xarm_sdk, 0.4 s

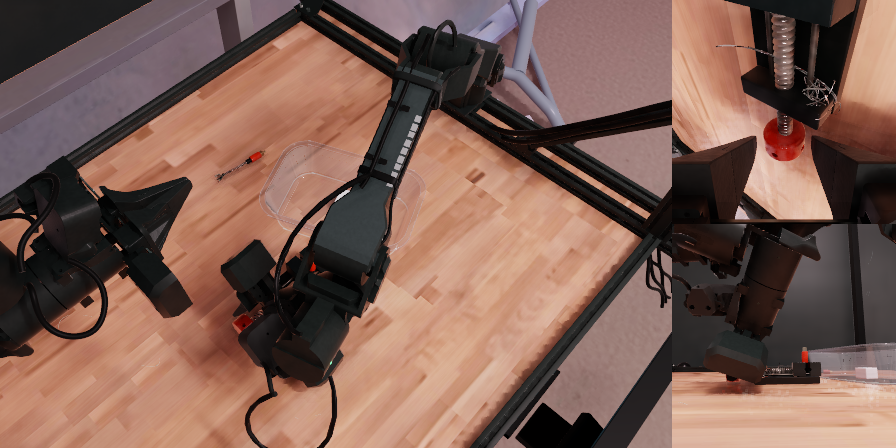R 534 58 29, 39 -55 -74, 2 81 -59, 42. Camera 684 355 735, -40 -39 -83, -70 72 0
arm.set_servo_cartesian([534.2, 57.8, 29.0, -141.3, 18.9, -167.0])
arm.set_gripper_position(448)

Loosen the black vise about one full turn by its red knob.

arm.set_servo_cartesian([533.5, 57.2, 27.7, -147.7, 20.5, -168.9])
arm.set_gripper_position(223)
